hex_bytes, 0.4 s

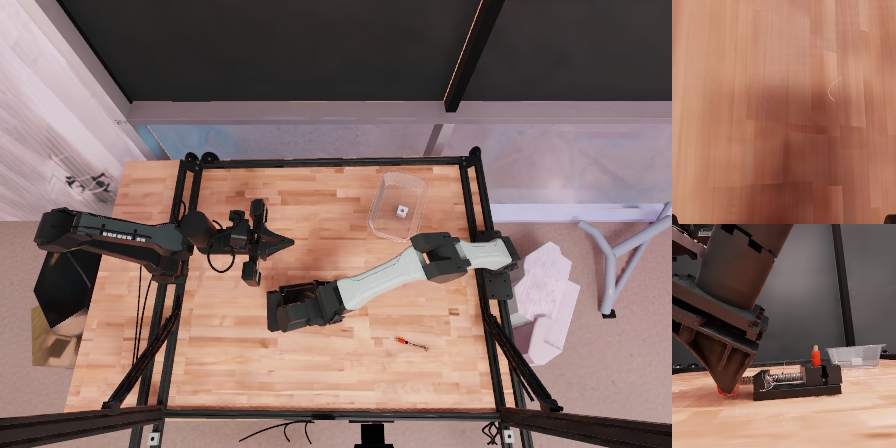R -89 1042 245, -53 74 41, -1 -49 87, 29. Camera 1068, 0 92 39, 100 0 0

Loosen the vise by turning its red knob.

8048197E0B0380D9D4C51
